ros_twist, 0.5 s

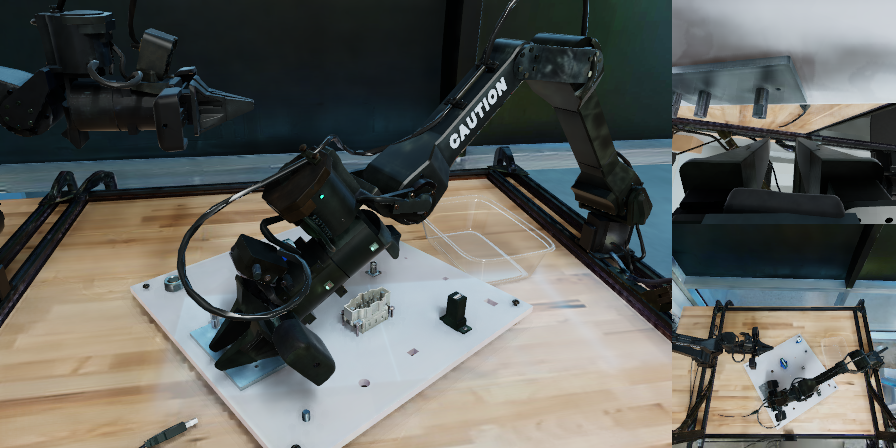R 578 210 71, 79 16 -59, -25 97 -8, 23. Camera 533 622 415, -15 -88 -45, -99 17 0

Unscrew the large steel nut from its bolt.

twist: {linear: {x: -0.089, y: -0.092, z: 0.032}, angular: {x: 0.18, y: -0.33, z: -0.17}}
gripper: {position: 0.028}
